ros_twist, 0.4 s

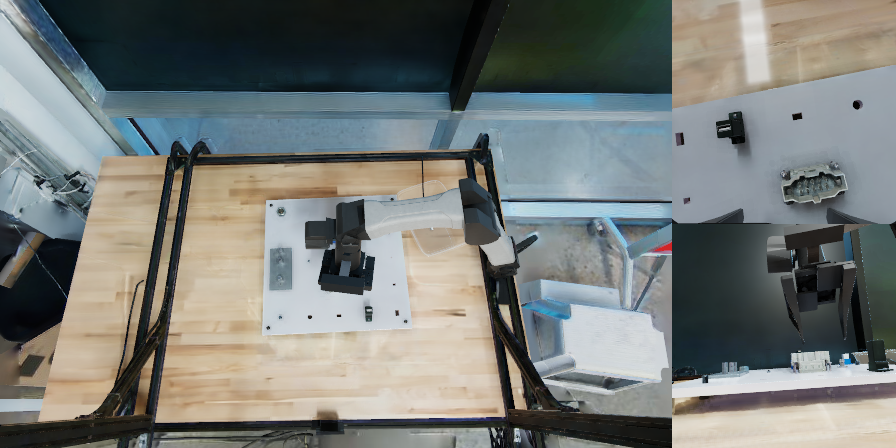R 406 33 93, 3 44 -90, 99 -16 -5, 71. Camera 432 317 1076, 0 -40 -92, -100 2 -1

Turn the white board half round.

twist: {linear: {x: 0.024, y: 0.017, z: -0.010}, angular: {x: 0.01, y: -0.04, z: 0.19}}
gripper: {position: 0.072}
